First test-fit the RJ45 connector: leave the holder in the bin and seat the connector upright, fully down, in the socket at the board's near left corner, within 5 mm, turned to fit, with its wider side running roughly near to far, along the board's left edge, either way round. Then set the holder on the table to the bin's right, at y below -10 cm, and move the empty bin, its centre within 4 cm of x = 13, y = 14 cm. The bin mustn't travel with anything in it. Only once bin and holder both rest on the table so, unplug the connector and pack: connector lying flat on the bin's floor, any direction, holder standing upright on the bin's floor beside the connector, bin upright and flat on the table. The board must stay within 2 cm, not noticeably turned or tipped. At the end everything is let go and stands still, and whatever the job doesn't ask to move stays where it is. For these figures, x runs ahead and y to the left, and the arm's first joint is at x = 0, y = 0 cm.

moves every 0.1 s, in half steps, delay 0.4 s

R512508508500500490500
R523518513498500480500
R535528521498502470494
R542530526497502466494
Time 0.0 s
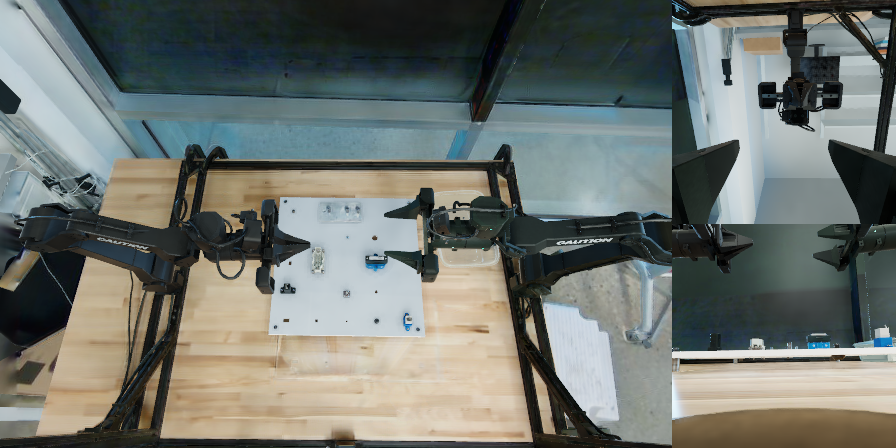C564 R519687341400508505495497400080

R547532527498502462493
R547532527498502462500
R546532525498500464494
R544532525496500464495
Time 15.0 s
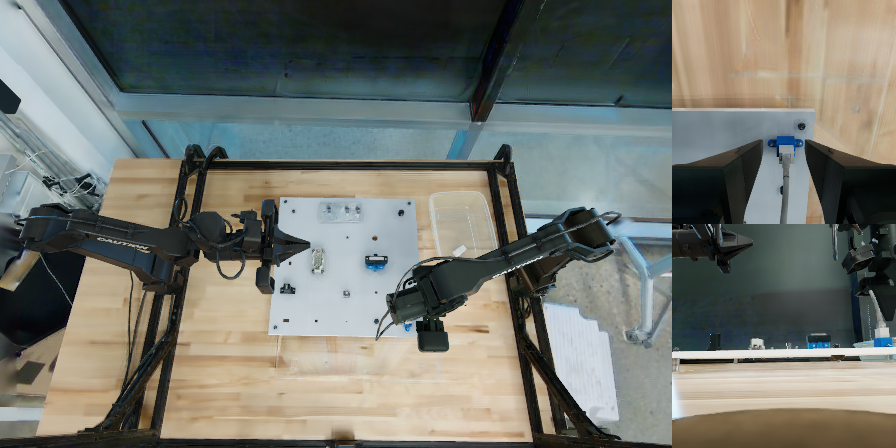C564 R546739310499600497499497400038

R532498565502504500500
R529500569
R519500543
R517500543500504500500
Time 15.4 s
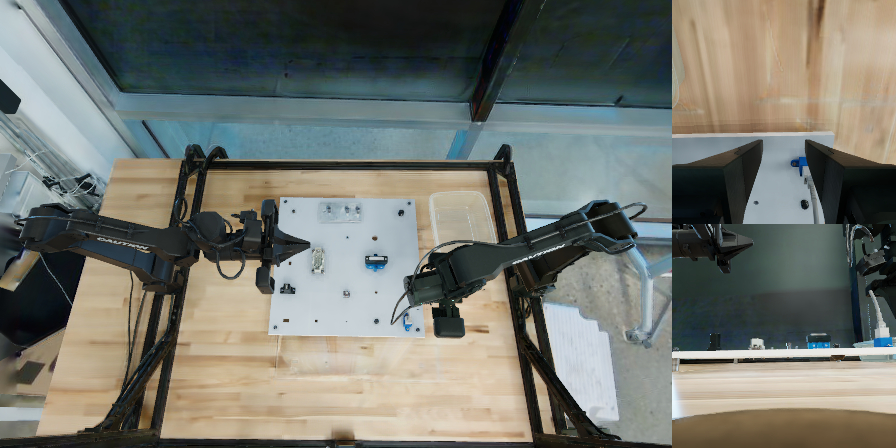C564 R555738318499600497497497400038

R522500555500504500500
R529502567502506500500
R519500541
R517500543
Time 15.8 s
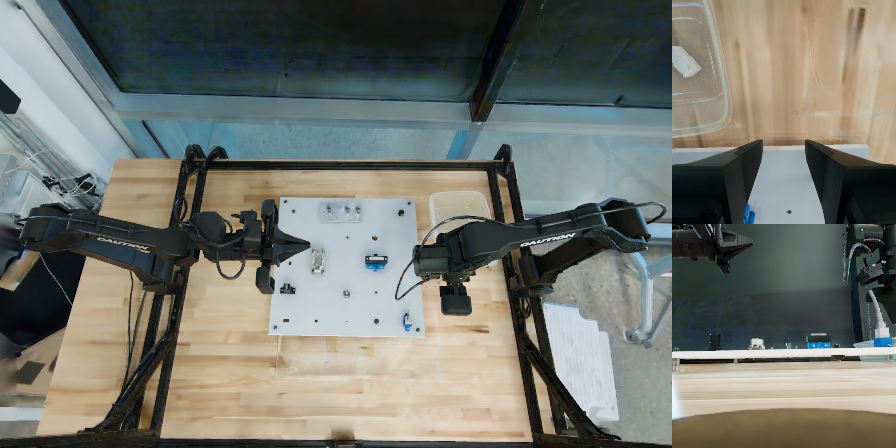C564 R560738330499600498495498400038

R522500557500504500500
R529502569502506500500
R519500541
R519500543
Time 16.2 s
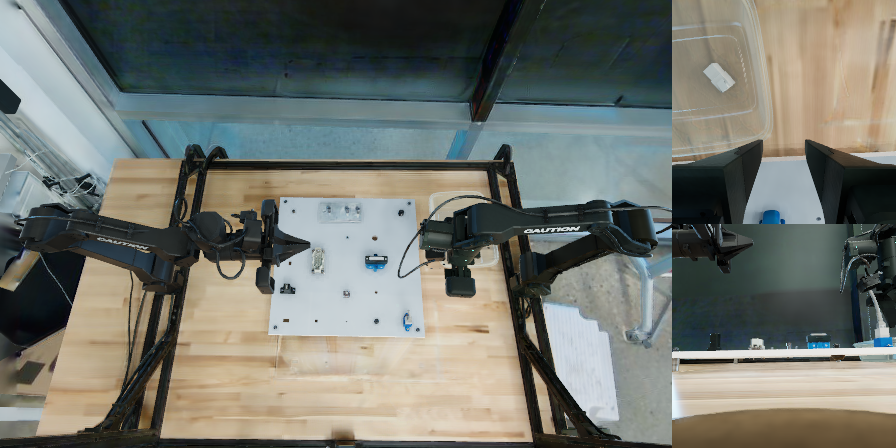C564 R565738340499600499492499400038

R522500555500502502500
R526500566502504500500
R517500541
R514502536
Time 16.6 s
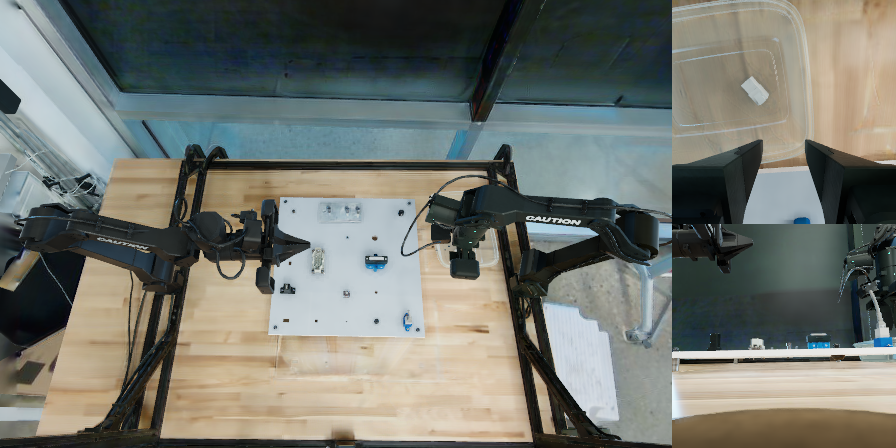C564 R569738350500600499489499401038

R516504535500502502500
R516504537
R512504528
R509504523500502500500
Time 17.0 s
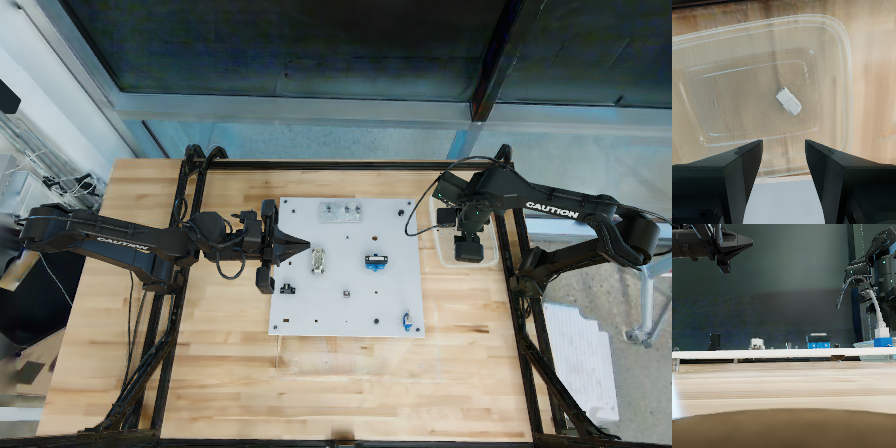C564 R573739360500600500488500401038

R503502516
R504504509
R504506507
R506508507
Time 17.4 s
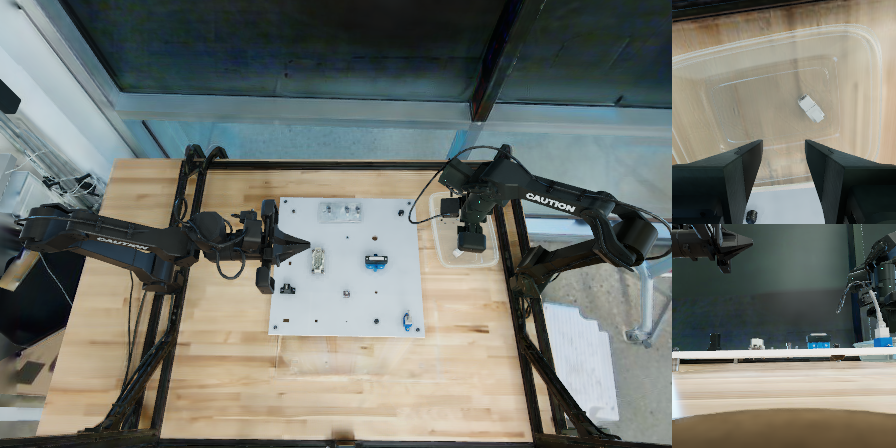C564 R576740367499600500486500401038

R503508505
R503510505
R503508505
R503504503
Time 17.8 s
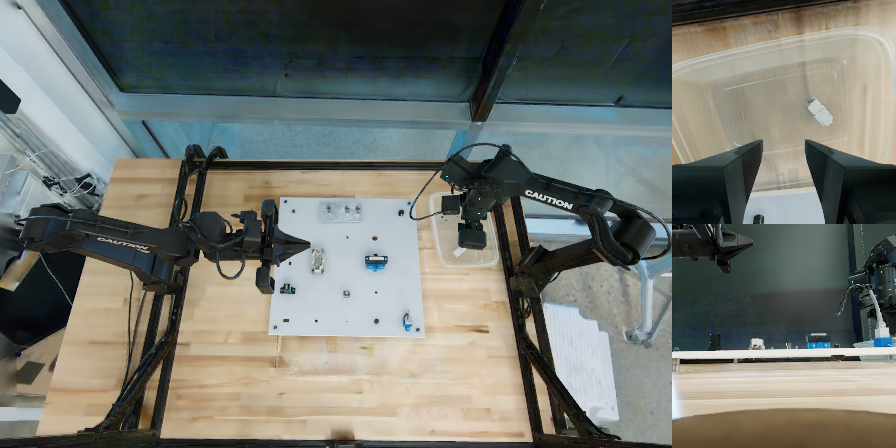C564 R577741369499600500486500401038

hold
hold
hold
hold
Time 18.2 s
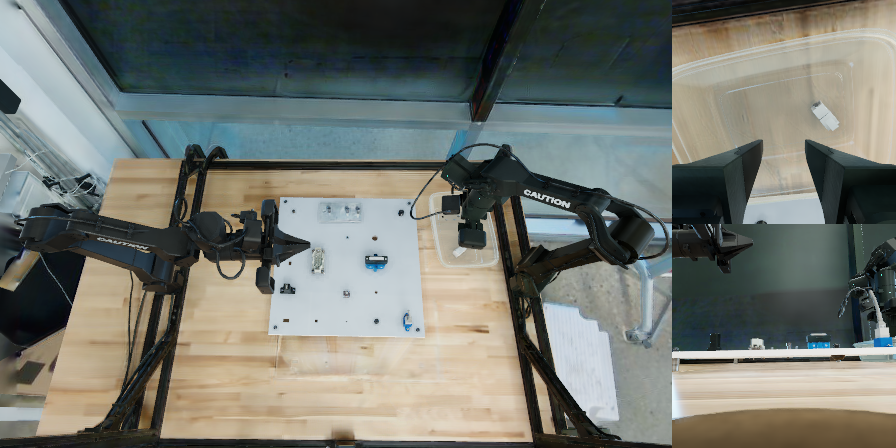C564 R578742370499600500486500401038

R499504494502488500500
R499508486502476500500
R498510482500466500500
R500512480500460500500
R497512478502460500500
R497512478502460500500
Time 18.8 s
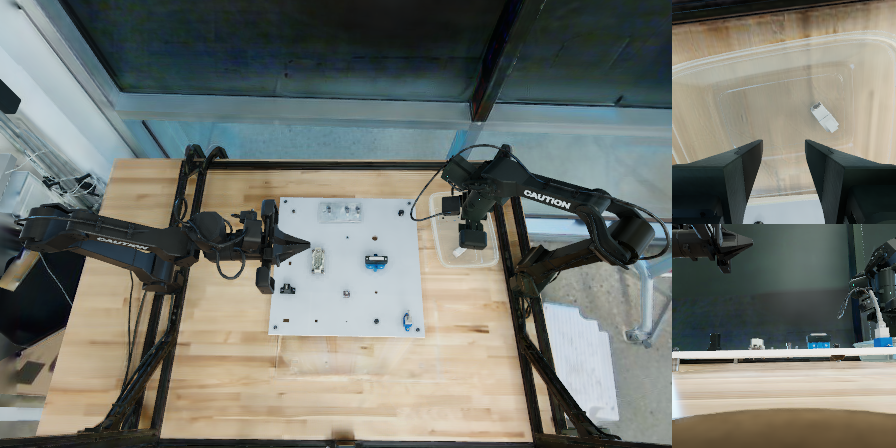C564 R578743369499600500491500400038

R498512480502460500500
R500512480500460498500
R500514480500460498500
R499516478500460500500
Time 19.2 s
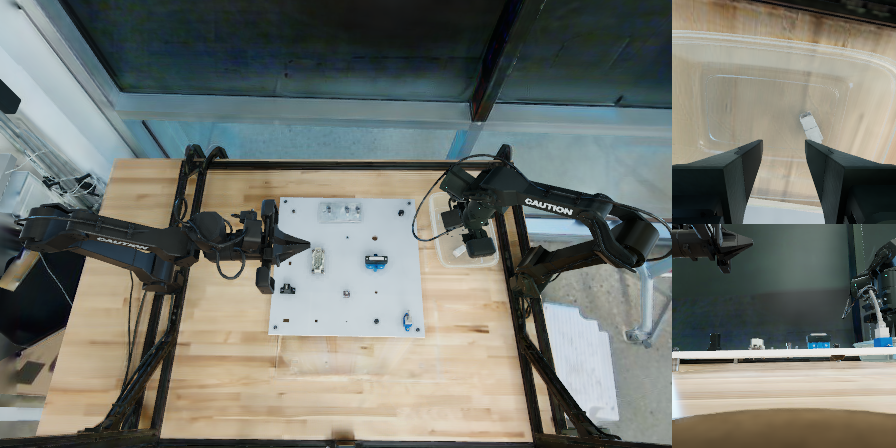C564 R578746365499600500518500402038

R499524484500472500500
R498528492502484500500
R500528498502492500500
R500522498500494500500
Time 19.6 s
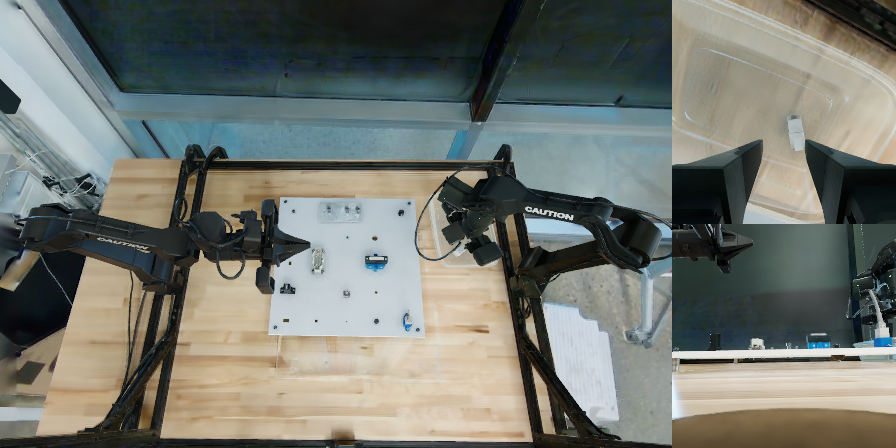C564 R578748361500600500544500410038

R502514498
R502512498
R500512500
R498512500
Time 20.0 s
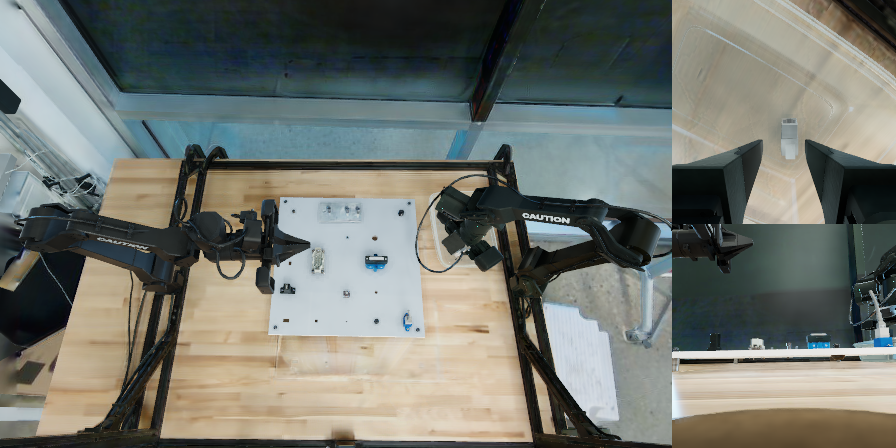C564 R577753359499600500554501416038

R500512500
R500512500
R500508500500498500463
R500504500500498500463
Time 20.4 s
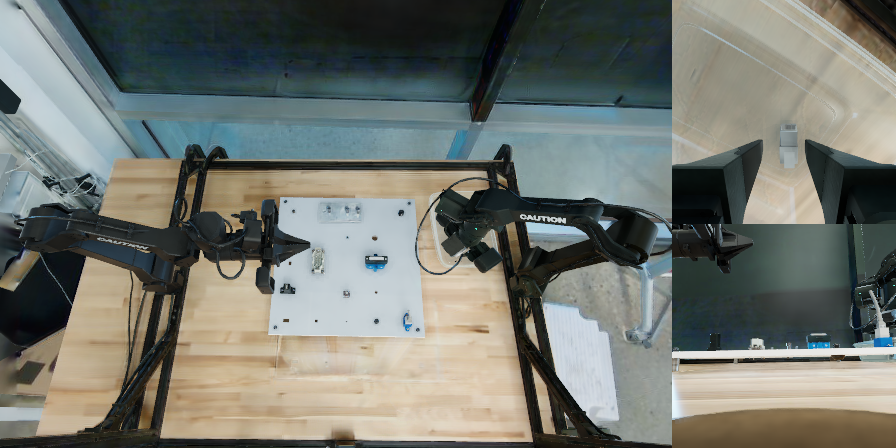C564 R577756359500600500555501417038

R500500500500500500475
R500500500500500500486
R500500500500500500486
R500500500500500500486
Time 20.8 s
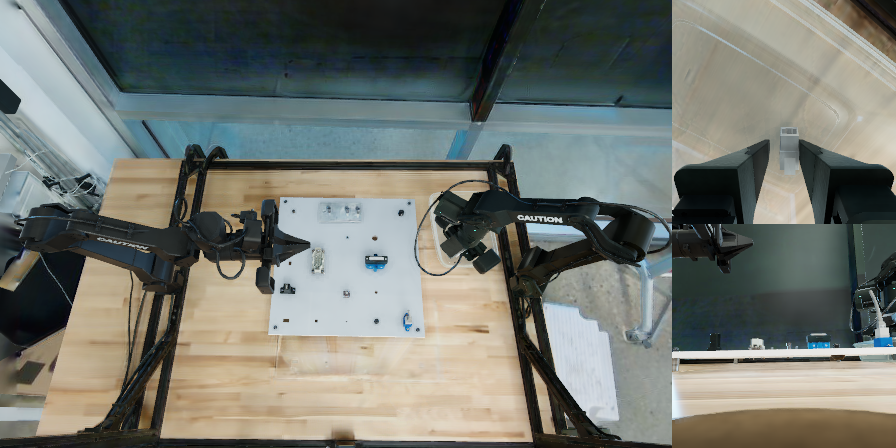C564 R577758359499600500555501417020

R501484504
R502468508
R499440516
R498420521
R497416542500508502490
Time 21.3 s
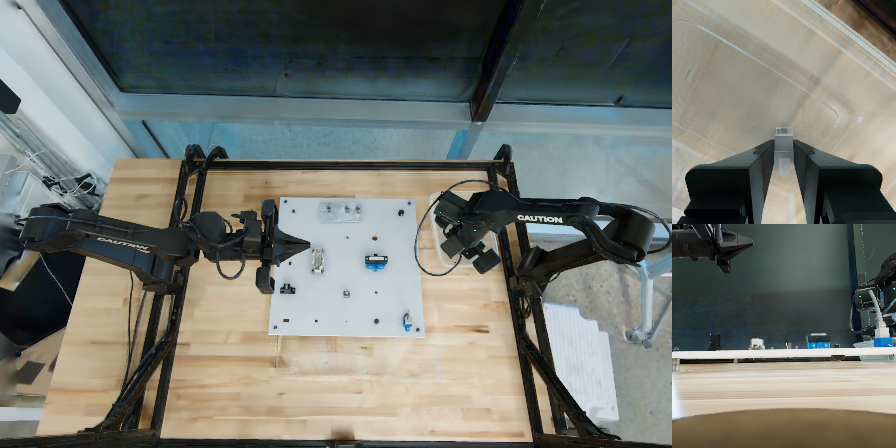C564 R577757359499600501556501417015

R496424560500516502490
R491454573500522502490
R491480573500522500490
R491492573500524500490
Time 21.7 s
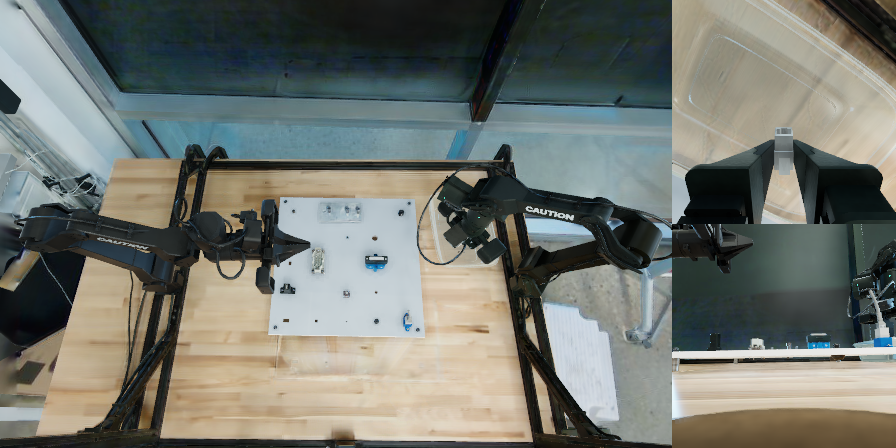C564 R577745362499600500555501416016

R491492573500526500490
R490496576500526500490
R490498576502526500490
R495498544500516500490
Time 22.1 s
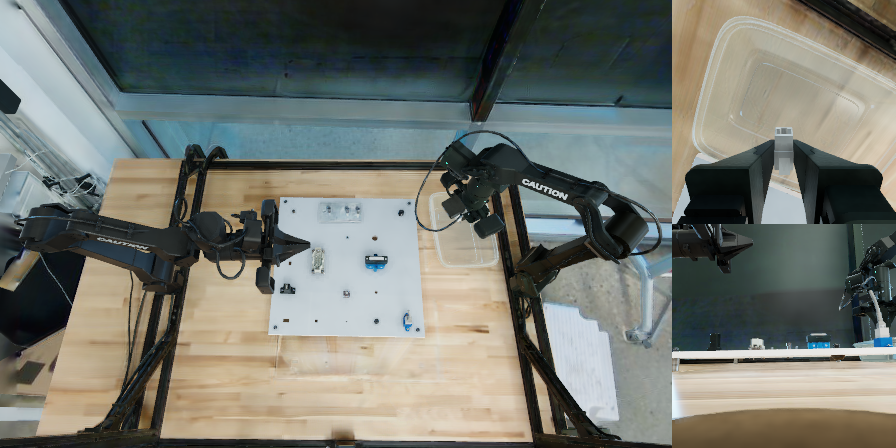C564 R576737376499600500542501409016

R494498546500516500490
R492498559500520500490
R492496575502524500490
R493498544500516500490
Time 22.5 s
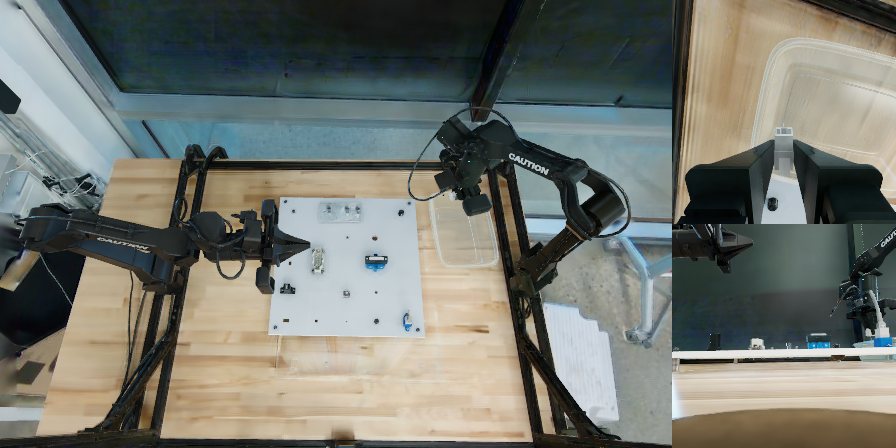C564 R574737390499600500526500403016

R493506544500516500490
R492516557500520500490
R493518563500522500490
R494538540502514500490
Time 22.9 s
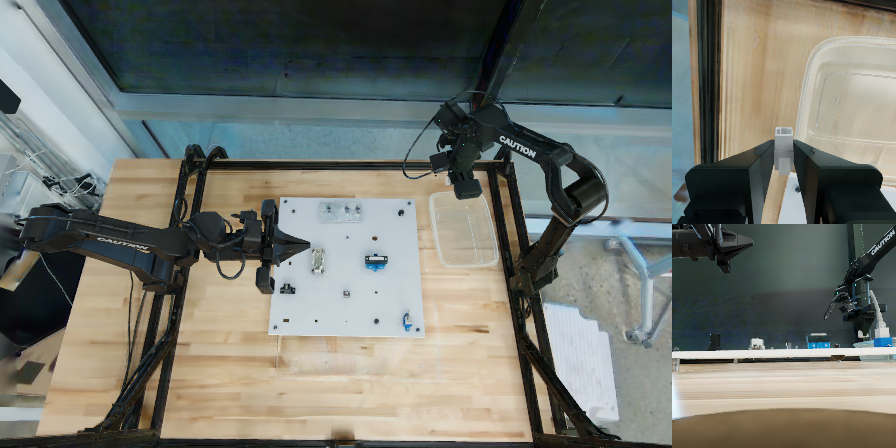C564 R573737402499600501513501401016

R497556517
R499556506
R499544504
R500534502
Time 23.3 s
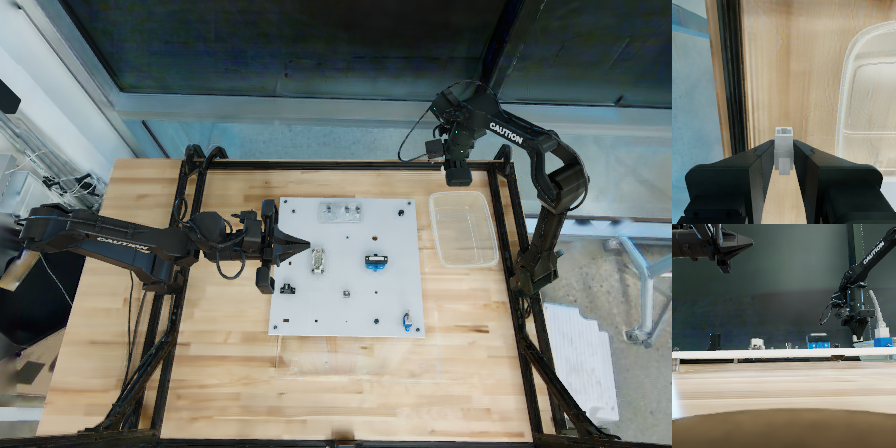C564 R572740411500600500501500400016

R498530500
R498522500
R500518500
R500512500
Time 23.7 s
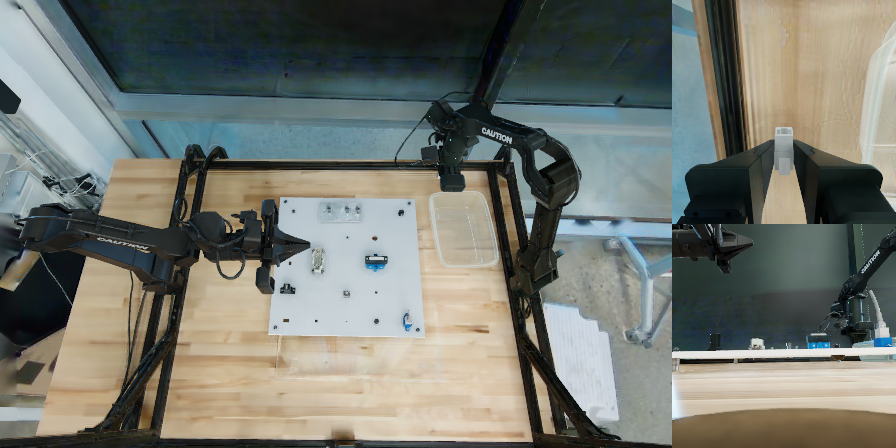C564 R571751413500600500499500400016

R500512500
R498512500
R500512500
R500512500
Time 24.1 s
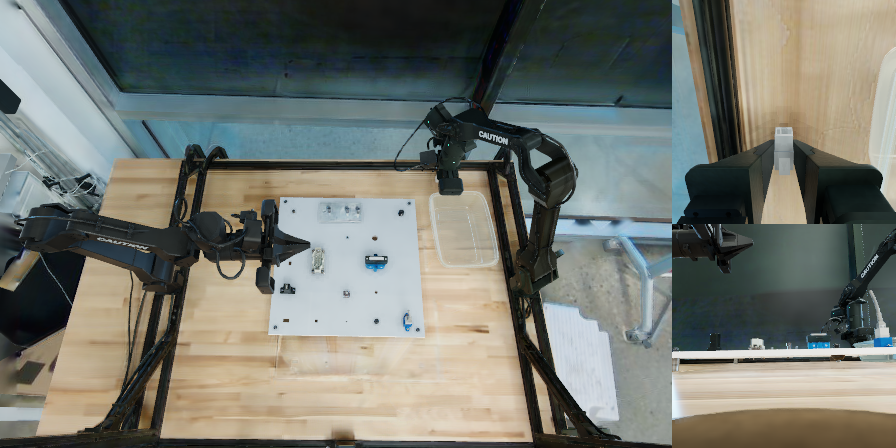C564 R571755413500600500499500400016

R498508502
R500504500500502500514
R500502500500502500514
R500500500500500502512
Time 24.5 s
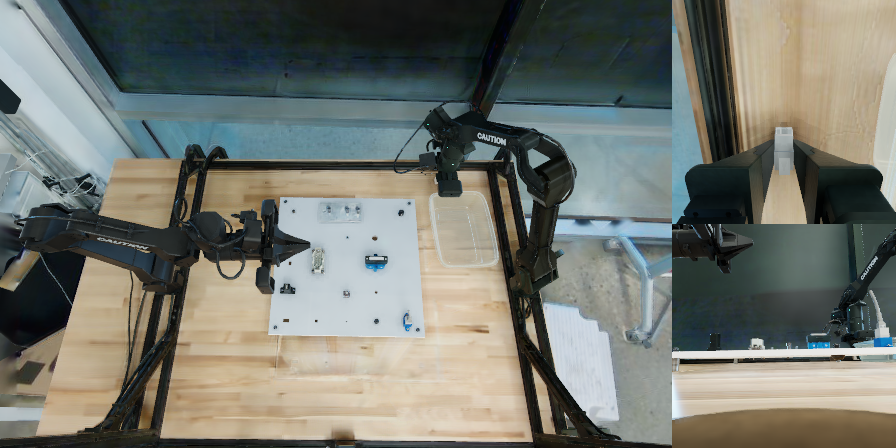C564 R571757413500600500499500400016

R500498502
R500500500
hold
hold
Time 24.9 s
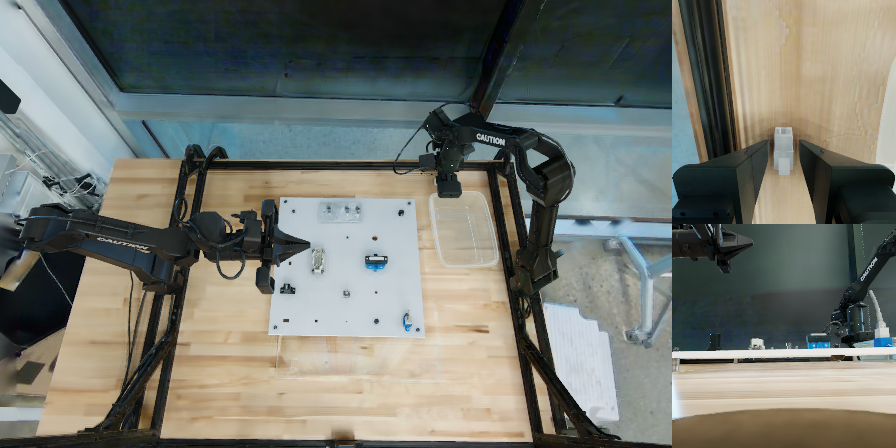C564 R571758413500600500499500400027

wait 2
R500482500
R500464500
R500440498
R503428495496500501500
R513438475482498500500
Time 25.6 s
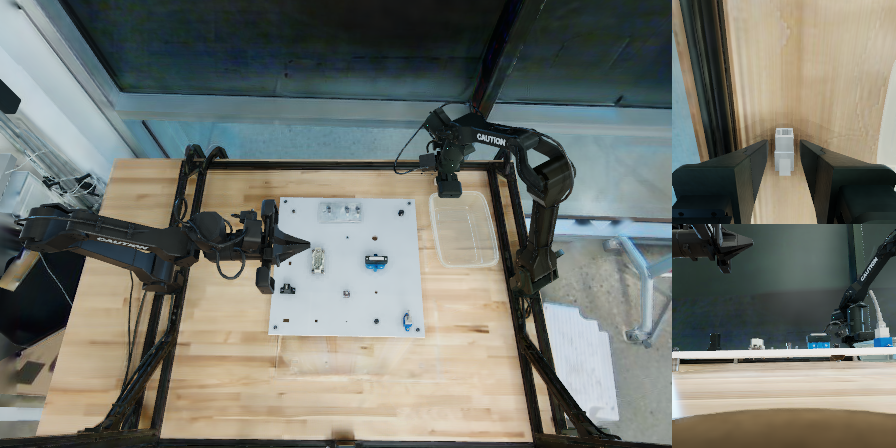C564 R571758413500600501499501400028

R521452455469498500500
R522474450467498499506
R516488462473496500506
R515496472480498500500
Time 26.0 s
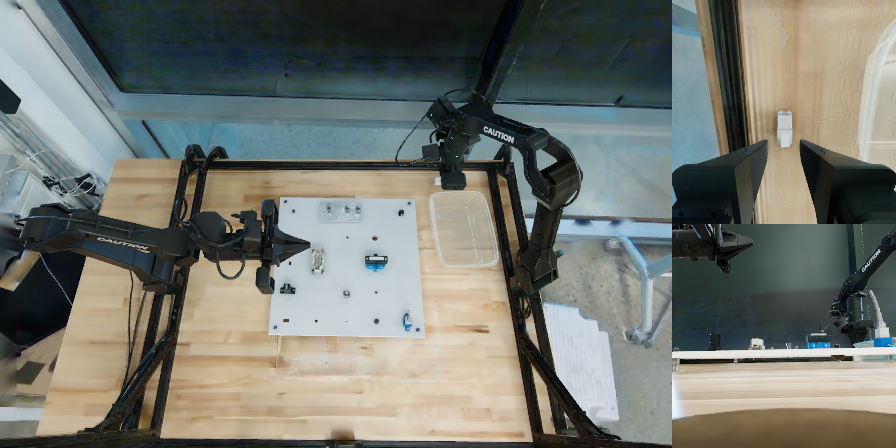C564 R572746412499600498499498400028

R511496477484498499500
R507496486490500500500
R506498489492498500500
R506498489492498500500
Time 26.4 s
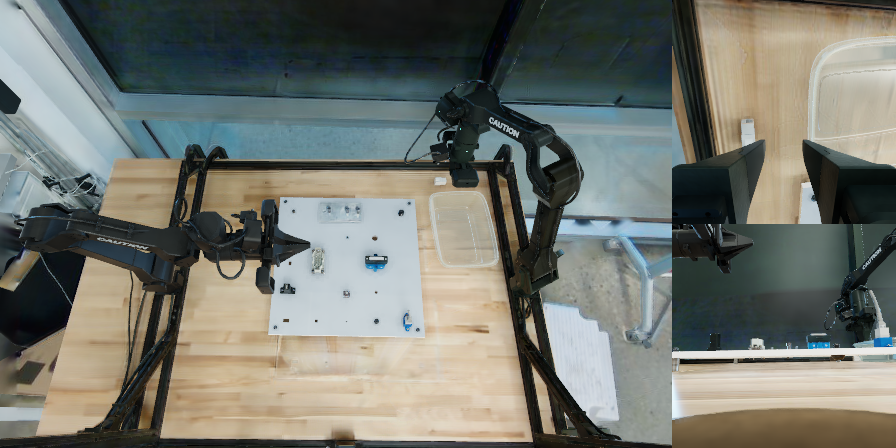C564 R576741404500598479501479402033

R506498489492500500500
R504498489492500500500
R504498489492498500500
R504498491492498500500
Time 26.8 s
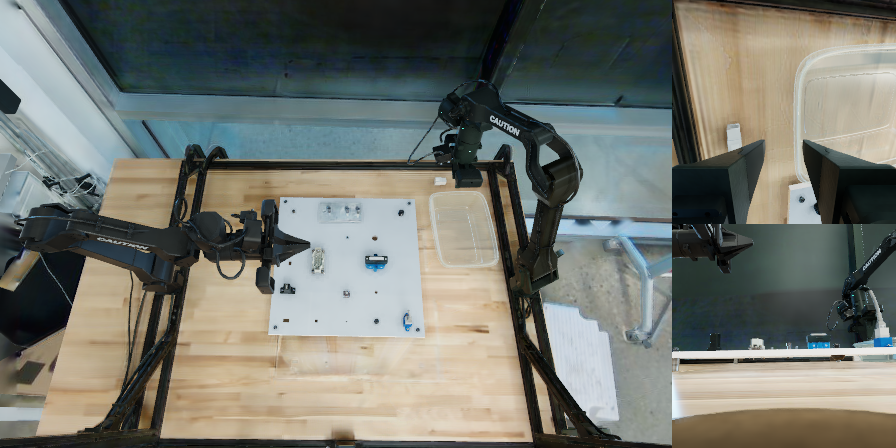C564 R577741401500596472501472404034

R503498493
R501500496
hold
hold
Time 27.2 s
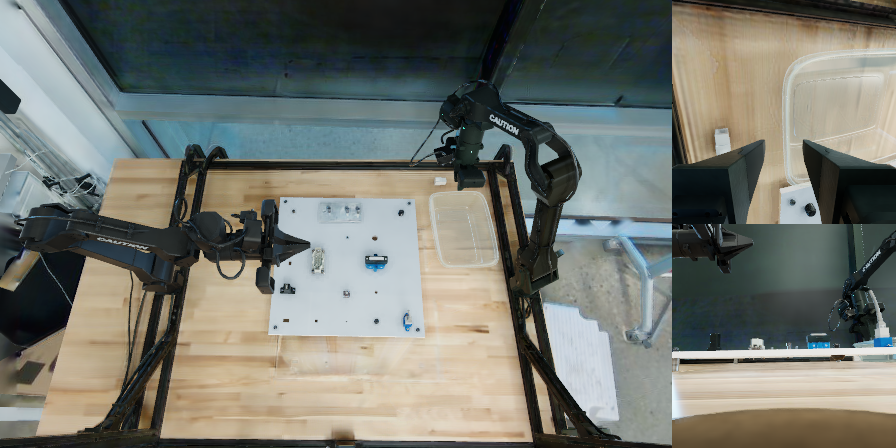C564 R578740399501594466502466406034

hold
hold
R499510496
R496522491
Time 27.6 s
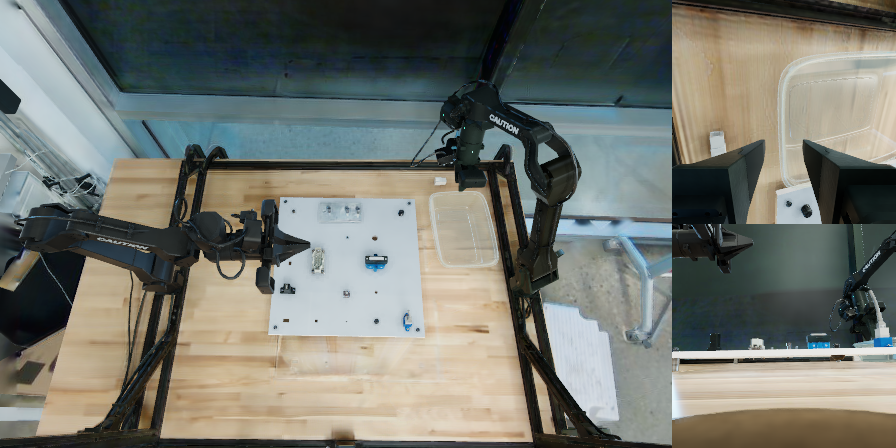C564 R579740398501593464502464407034

R496528489500498500494
R498526490500498500494
R498520492
R499516494
R499510496
R500510498
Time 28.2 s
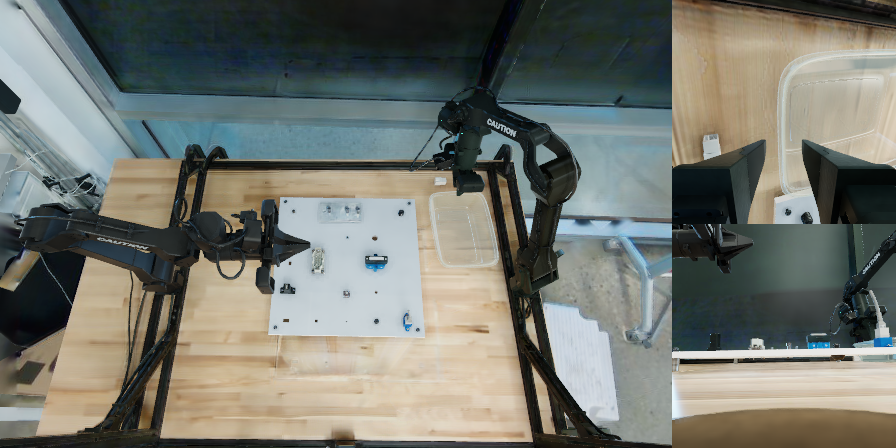C564 R578744396501593464503464407030

R499510496
R499510496
R499512496
R498508498
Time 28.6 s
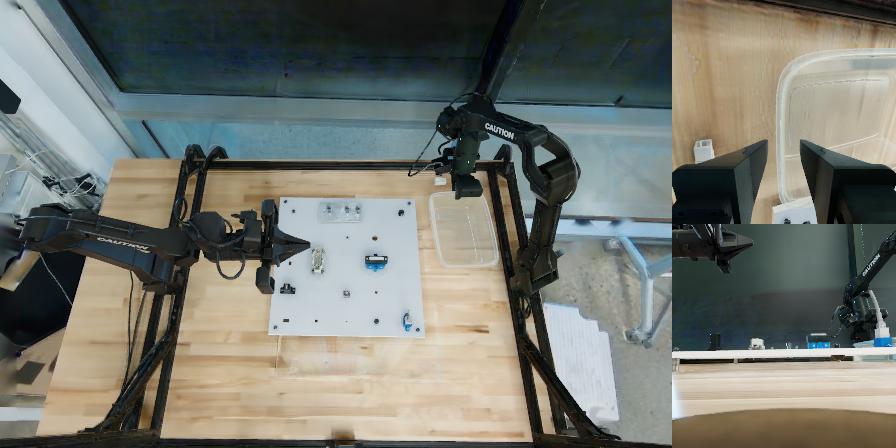C564 R578747395501593464503464407028

R500502500500498500472
R500500500500498500472
R500500500500500500485
R500500500500500500495
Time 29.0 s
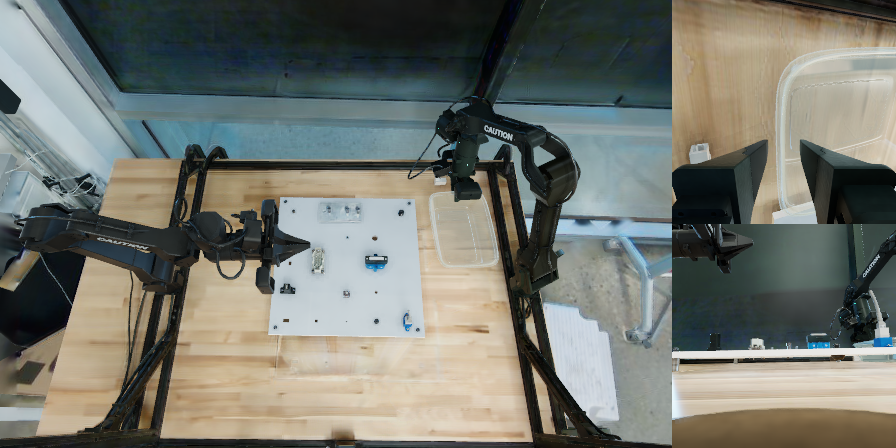C564 R578749394501593464503464407028

R500502500500500500495
R498500500500500500495
hold
R496486491
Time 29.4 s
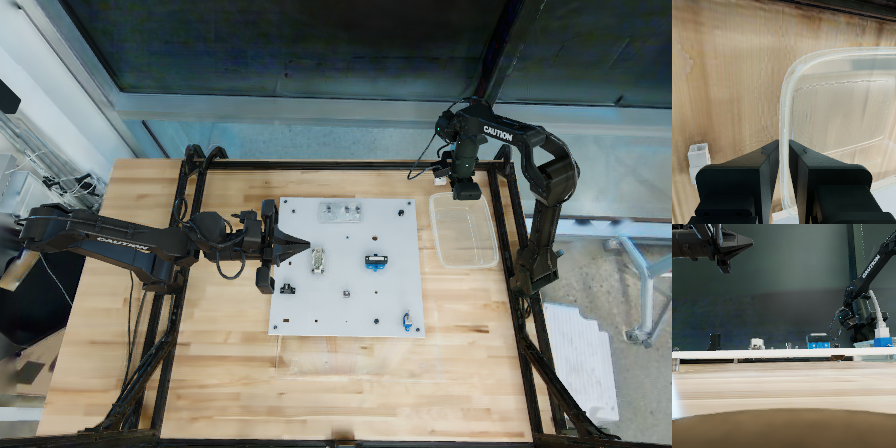C564 R578749394501593464504464407006

R494472481
R494474454
R494486434500502502495
R496494433
R496496435
R498500431
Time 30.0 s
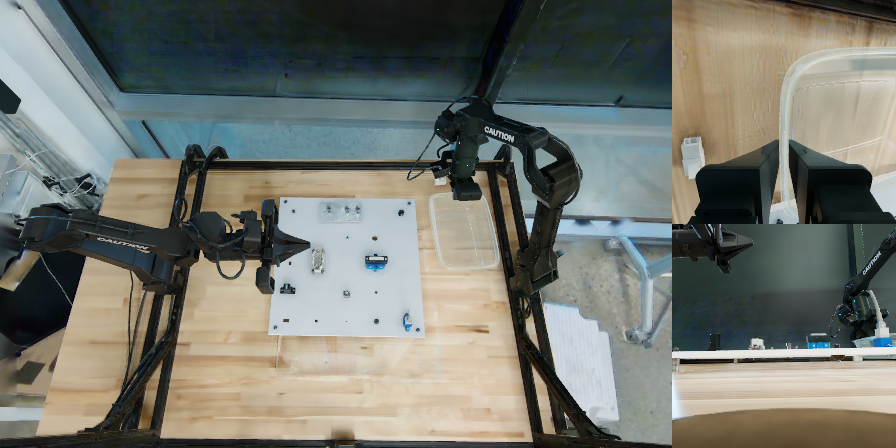C564 R577746392501594465504465407006

R498502425498502500495
R498500451
R500500451
R501500436
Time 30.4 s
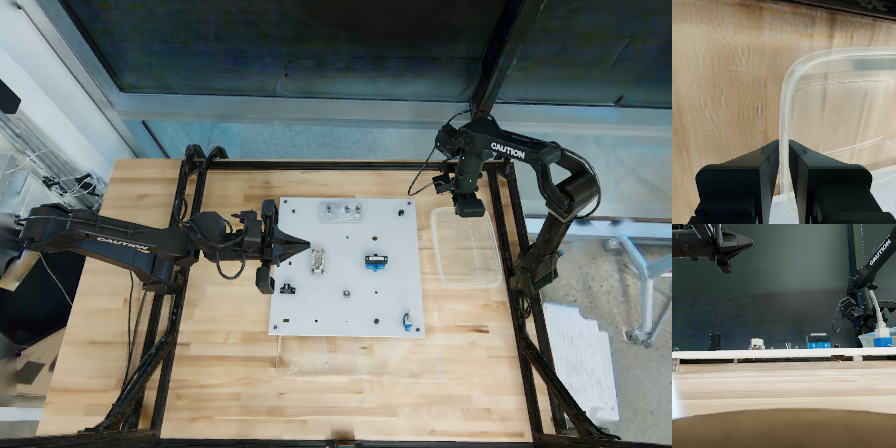C564 R576744378500594465504465406006

R500502424500502500495
R500502451
R502500451
R503500438498502500495
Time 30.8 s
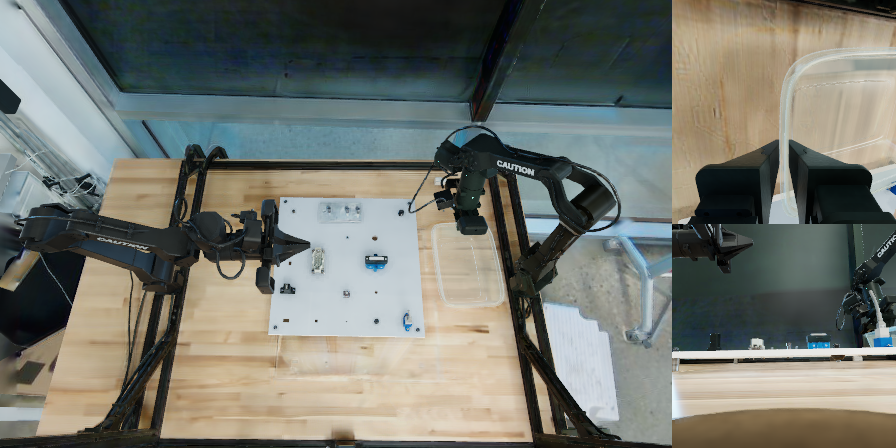C564 R575744367500594465503465406006

R506502423
R504502450
R506502450
R505500440500502502495
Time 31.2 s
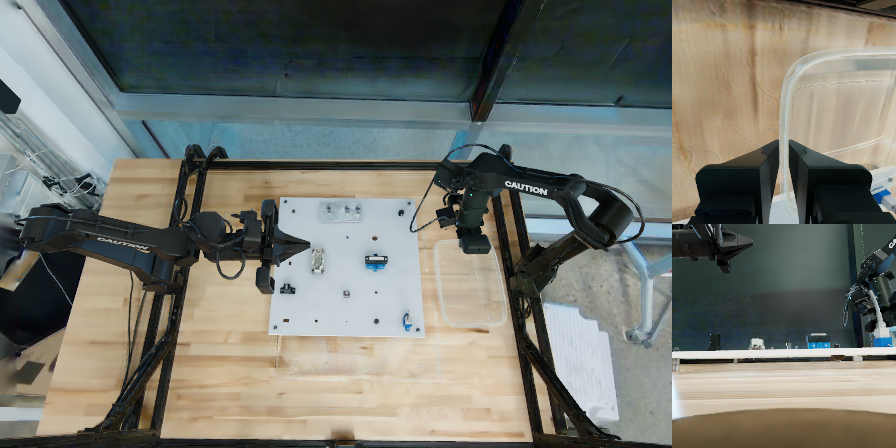C564 R576745355500594465502465406006

R507502429
R506502452
R504504460
R502508463500502500495
